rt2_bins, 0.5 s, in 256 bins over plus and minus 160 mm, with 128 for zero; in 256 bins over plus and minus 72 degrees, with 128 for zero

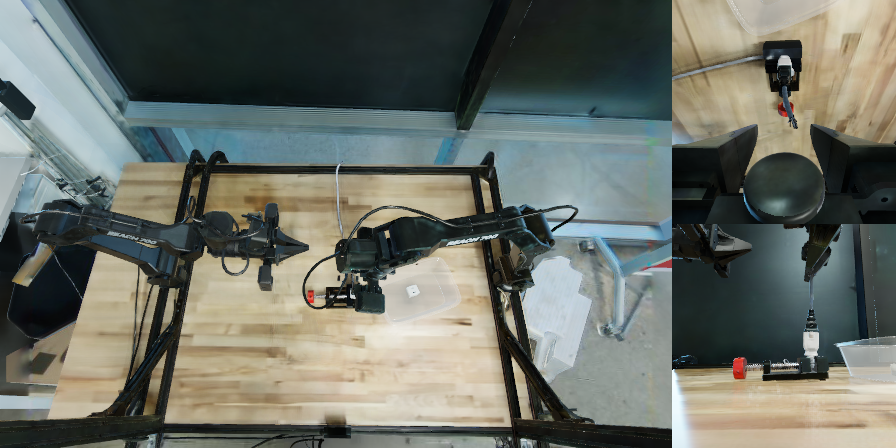R 416 51 191, 31 -1 -95, 3 100 0, 51. Camera 468 315 1034, 0 -43 -90, -100 -1 0

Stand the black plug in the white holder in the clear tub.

0 128 128 101 128 142 127 104
